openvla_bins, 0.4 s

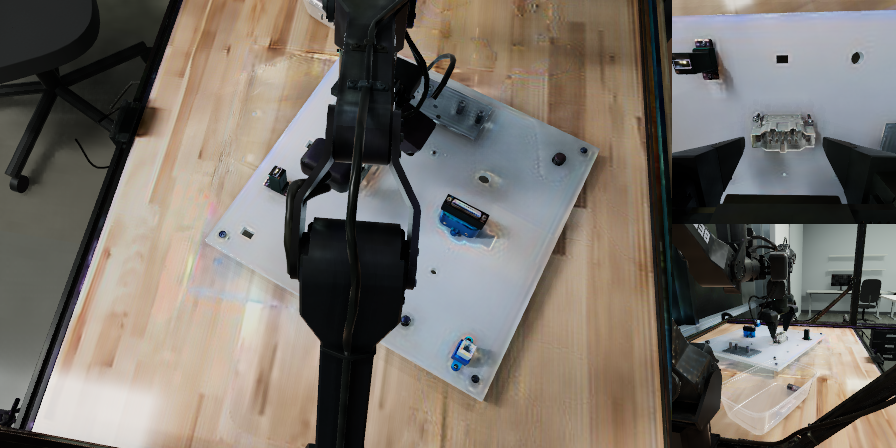R 31 -89 732, 1 44 90, 52 -77 37, 79. Camera 708, 1 -40 -92

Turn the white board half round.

128 132 137 130 127 129 255
